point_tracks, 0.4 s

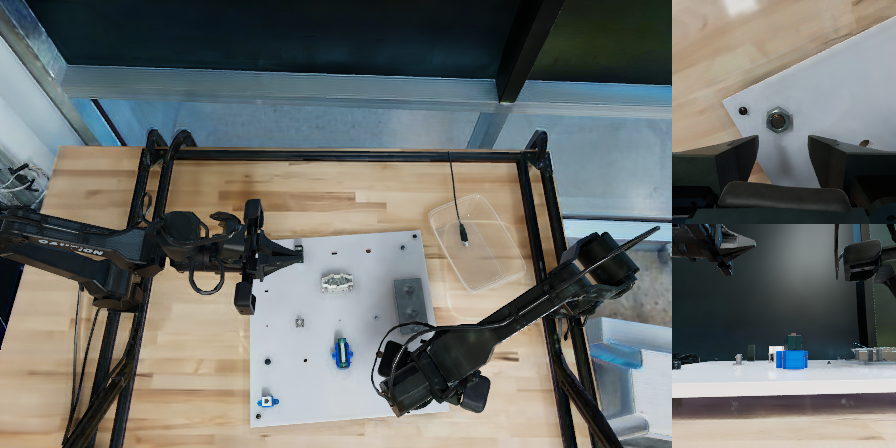R 165 295 924, -2 44 90, -93 -33 14, 41. Camera 1044, 1 -43 -90
0: (438.3, 372.5, 0.816)
1: (441.1, 389.6, 0.920)
2: (409.4, 377.2, 0.928)

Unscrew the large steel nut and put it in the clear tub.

0: (438.9, 375.6, 0.824)
1: (441.1, 393.4, 0.927)
2: (410.6, 380.0, 0.937)
